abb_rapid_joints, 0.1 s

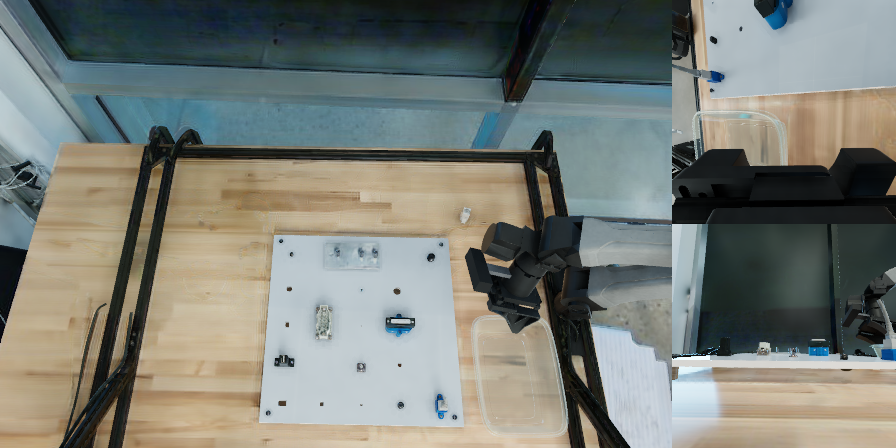R joints -17 58 28 -53 -29 -12, 125 38 42, 24 43 -87, -1 -90 -44, 42. Camera 484 285 1009, 0 -42 -91, -100 -2 1
MoveAbsJ [-17.4,58.5,28.5,-53.1,-28.7,-11.8], vmax, fine, tool0;
g_MoveTo 42.3;

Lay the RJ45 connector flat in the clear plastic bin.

MoveAbsJ [-19.7,58.0,30.5,-58.1,-29.7,-15.4], vmax, fine, tool0;
g_MoveTo 42.2;
